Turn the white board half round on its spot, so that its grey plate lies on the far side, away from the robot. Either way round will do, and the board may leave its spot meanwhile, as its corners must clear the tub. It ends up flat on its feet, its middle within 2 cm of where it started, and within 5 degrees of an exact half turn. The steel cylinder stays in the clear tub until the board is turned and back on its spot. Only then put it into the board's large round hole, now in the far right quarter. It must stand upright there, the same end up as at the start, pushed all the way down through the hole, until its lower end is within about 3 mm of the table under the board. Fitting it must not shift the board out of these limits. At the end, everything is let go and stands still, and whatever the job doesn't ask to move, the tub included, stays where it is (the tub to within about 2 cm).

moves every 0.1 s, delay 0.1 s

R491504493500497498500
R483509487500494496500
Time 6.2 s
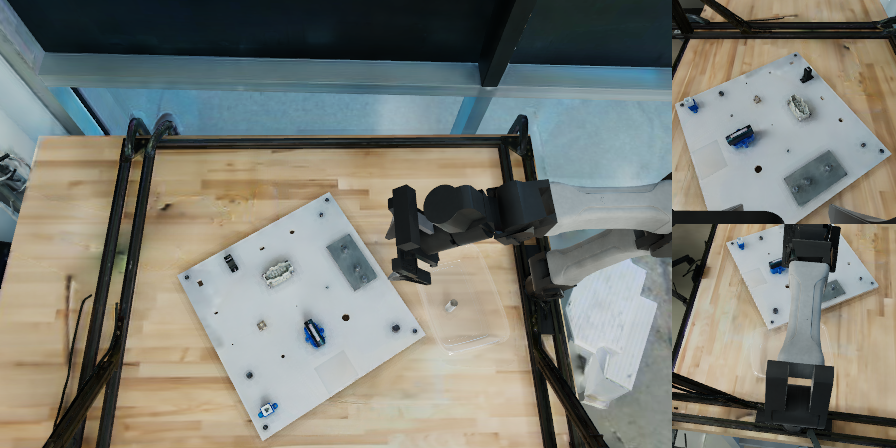C567 R527710321424565498499501600074

R468518475501489492500
R458528465502484488500
R451537458503479486500
R450541456504477485500
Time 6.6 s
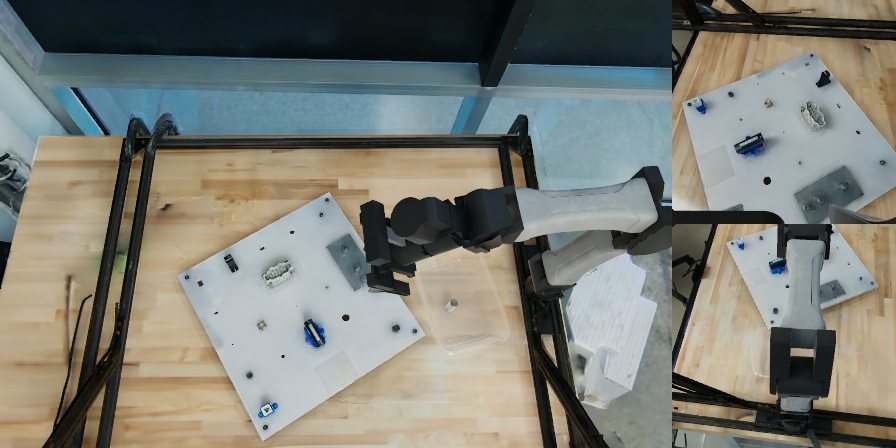C567 R515714315428569492489501599074

R454547457505476484500
R458551458505475483500
R470554465506477484500
R481556473506479484500
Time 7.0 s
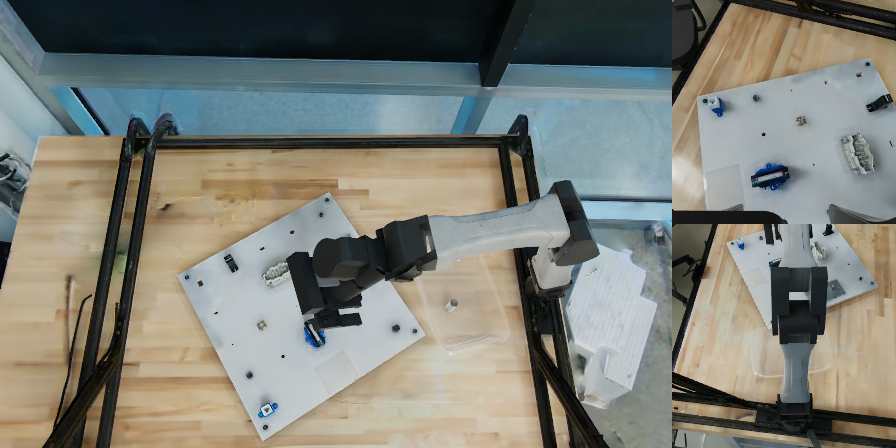C567 R495726302440578480468500595074

R495550483506483486500
R502543489505485488500
R507532494504489490500
R508525496503491492500
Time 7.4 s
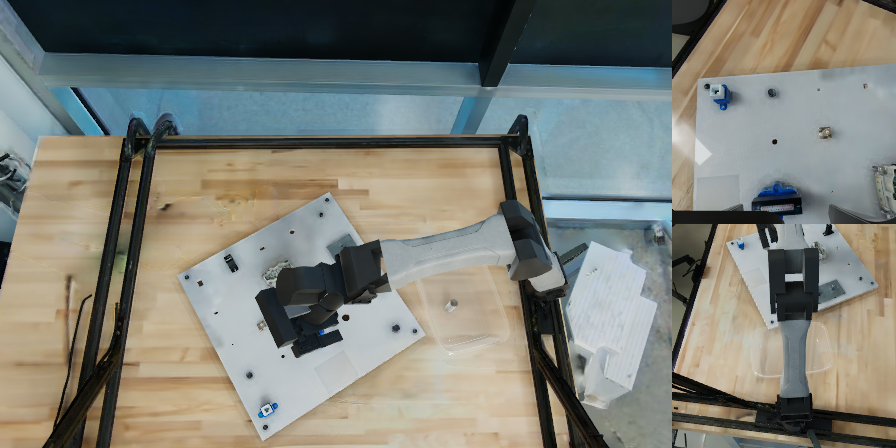C567 R489738297452584476454500589074

R507518496502494494500
R508515497501495494500
R508515497501496494500
R508515497501497494500
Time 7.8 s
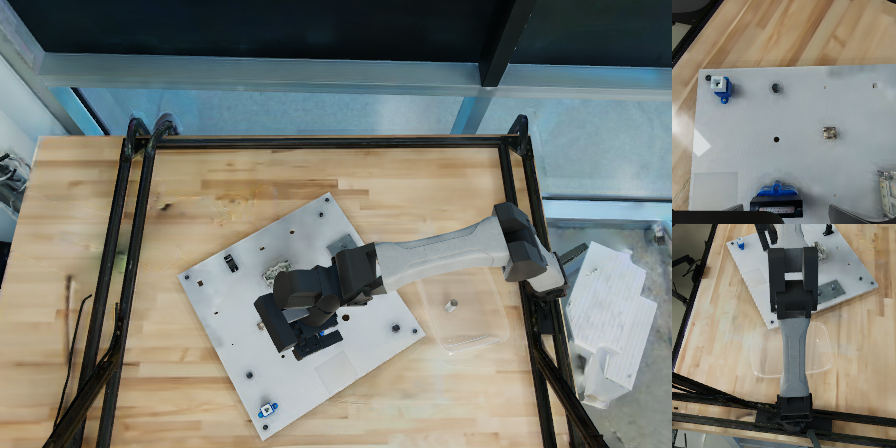C567 R489740297454585475451499587074

R507515497501498494500
R507515497501498494500
R507514497501498495500
R506509498500498496500
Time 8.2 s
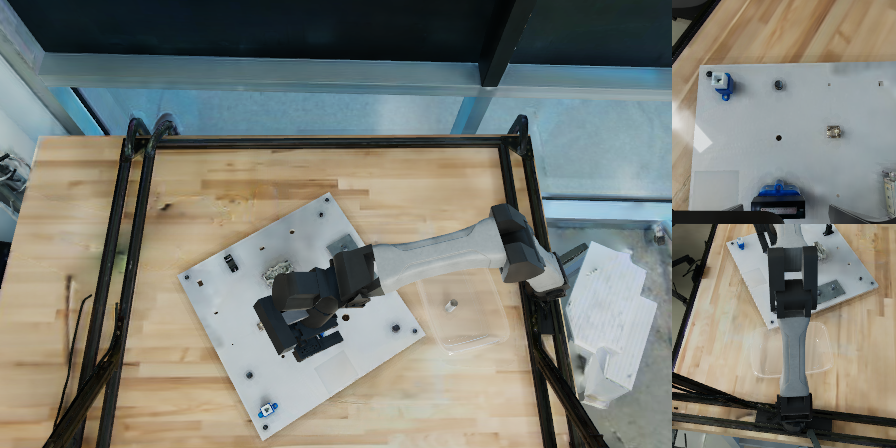C567 R490742296456586475450500586074

R504503499
hold
hold
hold
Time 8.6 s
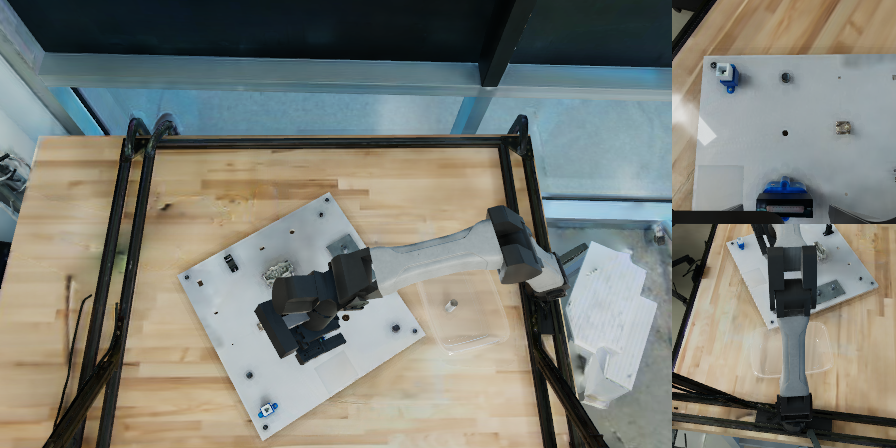C567 R491744296459587474448501585074

hold
R499511501
R499519501
R500525501
R499524501500501501500
R495519500
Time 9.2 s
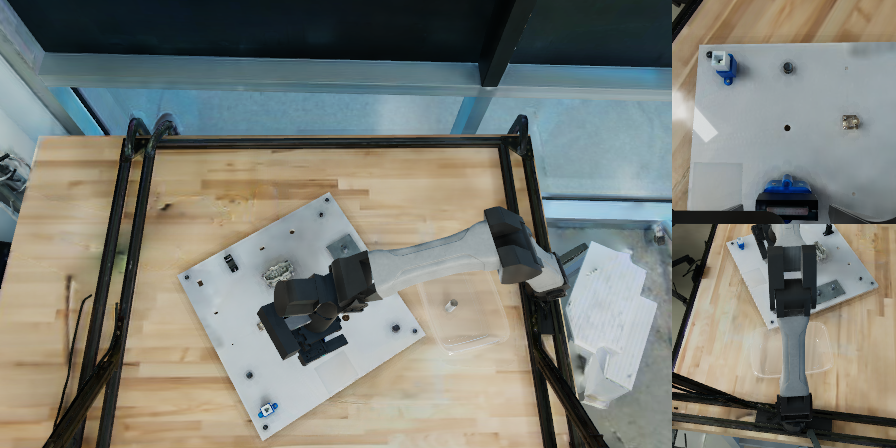C567 R493749296461588474448502585074

R492514499500501504500
R492511499500501504500
R493511499500501503500
R495513500
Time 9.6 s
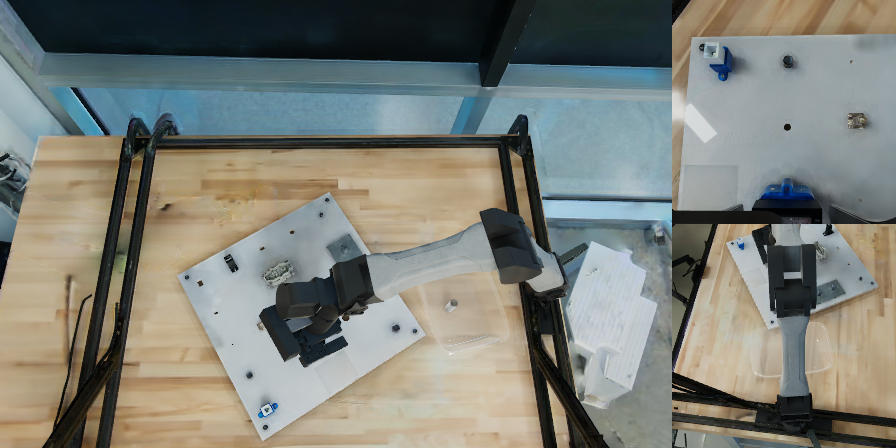C567 R493752296460588474448502585074

R496514500
R497514501
R497511501
R497508501
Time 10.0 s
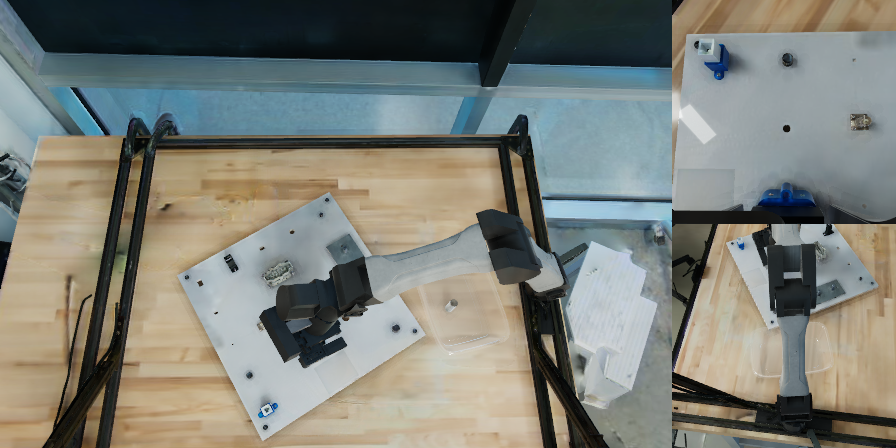C567 R492755296460588474448502585074

R496506500
R497506501
R498506501
R498506501
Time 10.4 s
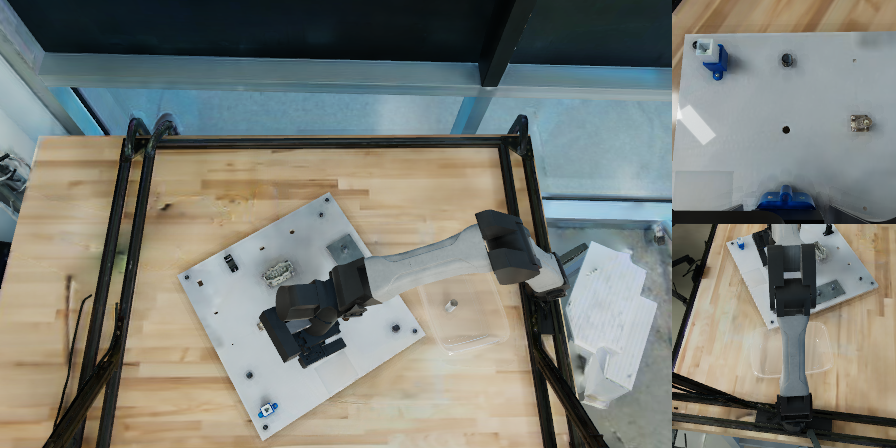C567 R492755296459587474448502585074

R499505501
R499503501
hold
hold
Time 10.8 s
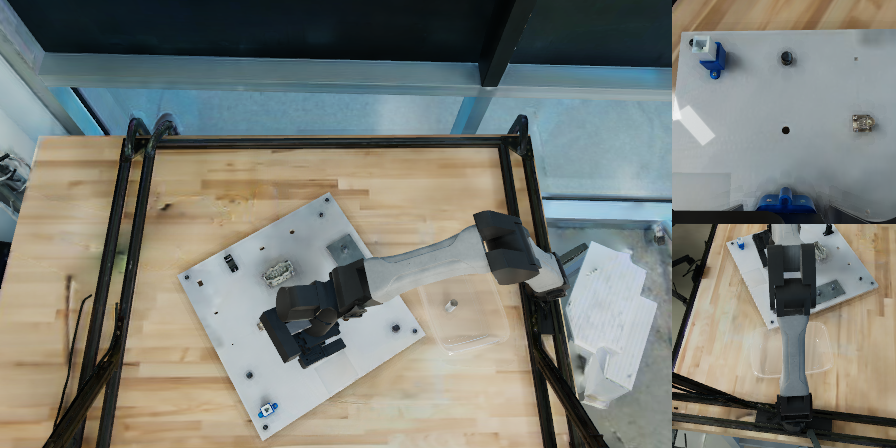C567 R492757296459587474448501585074

hold
hold
R500500500500501500460
R501500500500500500460
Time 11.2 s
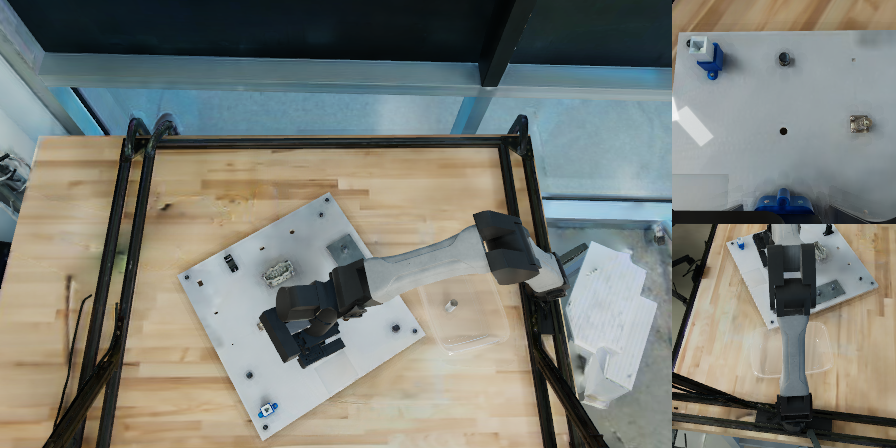C567 R491757296459587474448501586067

R500499500500500500460
R499499502501500501460
R499499502501500501460
R499499502501500501460
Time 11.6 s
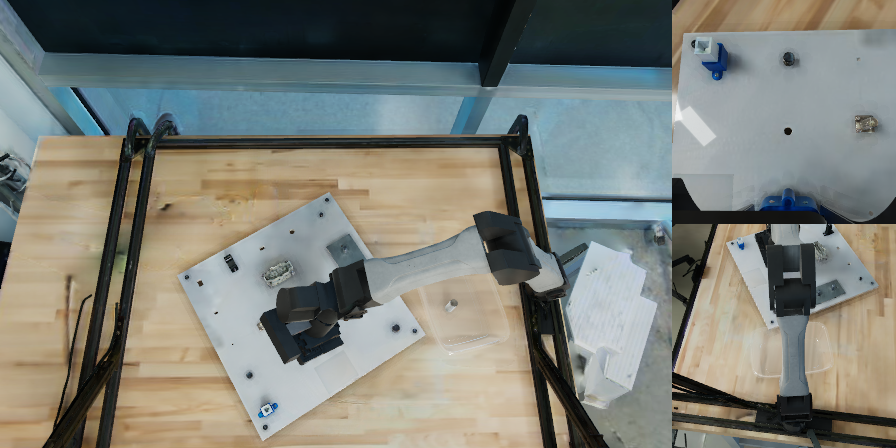C567 R492757295459587473448502586054

R499494502500500500490
R499489502
R499480502499500499490
R499472502498500499490
R499472501497500499490
R499472500496500499490
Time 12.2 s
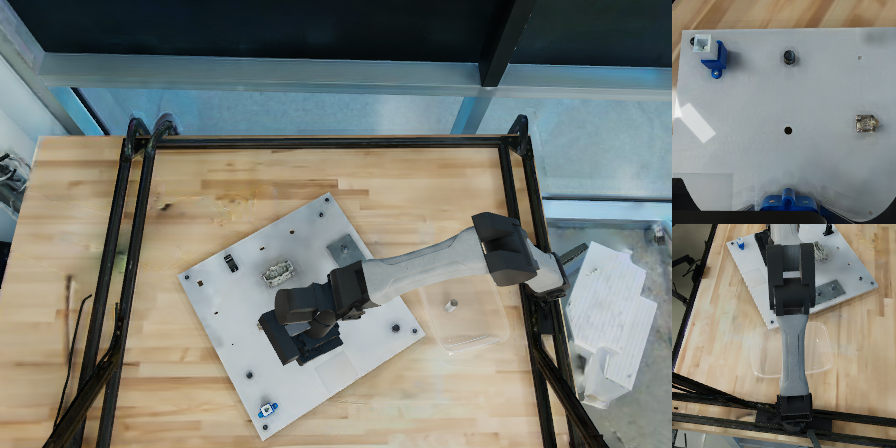C567 R492757295461588474448502585054

R499475500494501500490
R499478500493501500490
R499480499493501500490
R499480499493501500490
